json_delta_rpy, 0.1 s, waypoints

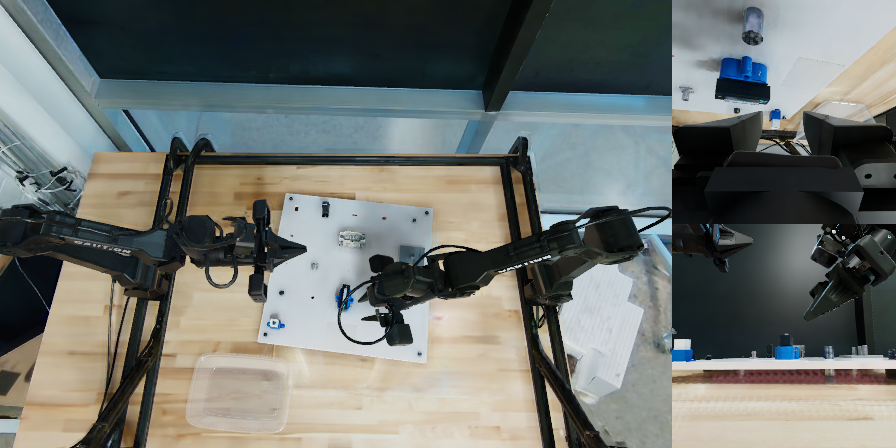R 415 60 105, 70 12 -71, -17 98 0, 35. Camera 467 283 1053, 1 -41 -91, -100 0 -1

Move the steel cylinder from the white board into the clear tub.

{"arm": {"position": {"x": -24.4, "y": -21.1, "z": -7.6}, "rotation": {"roll": 0.1, "pitch": -0.8, "yaw": -0.4}, "grip": 0.45}}
